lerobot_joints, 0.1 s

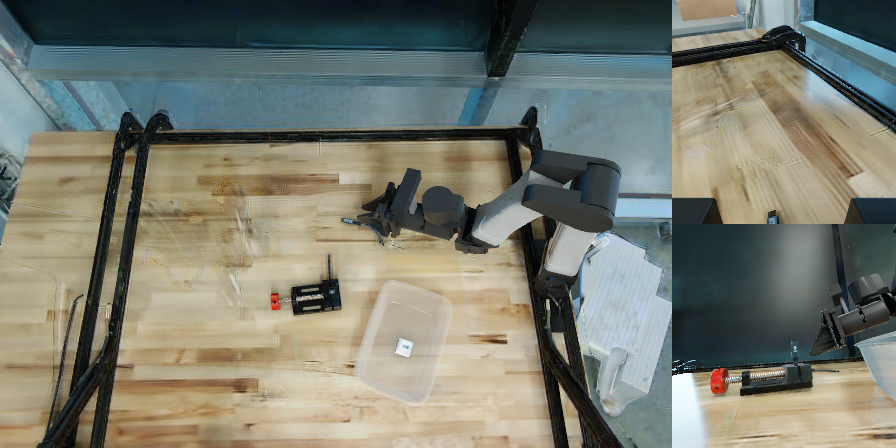R joints -20 101 24 63 3 2, 379 -148 51, 89 -39 -25, -41 -91 -2, 23. Camera 444 312 1067, 0 -40 -92, -100 1 0
{"j1.pos": -20.2, "j2.pos": 100.9, "j3.pos": 23.5, "j4.pos": 63.0, "j5.pos": 3.3, "j6.pos": 2.0, "grip.pos": 31}

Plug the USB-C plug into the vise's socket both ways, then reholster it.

{"j1.pos": -20.2, "j2.pos": 103.3, "j3.pos": 23.6, "j4.pos": 65.5, "j5.pos": 0.8, "j6.pos": -0.2, "grip.pos": 33}
